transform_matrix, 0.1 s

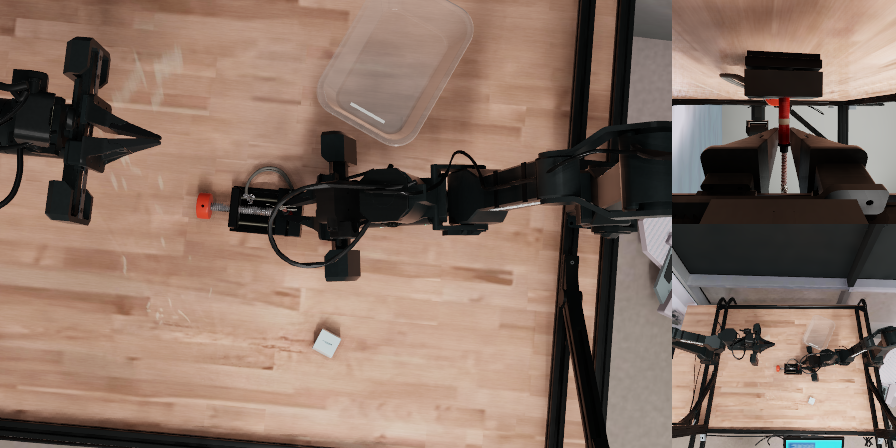R 409 51 70, 92 12 -38, -13 99 0, 11. Camera 336 136 1054, 1 -7 -100, -100 -10 0
matrix: -0.376 -0.127 0.918 0.409 -0.051 0.992 0.117 0.051 -0.925 -0.003 -0.380 0.070; gripper: 0.011

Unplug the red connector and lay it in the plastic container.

matrix: -0.375 -0.129 0.918 0.407 -0.050 0.992 0.119 0.045 -0.926 -0.001 -0.378 0.071; gripper: 0.000
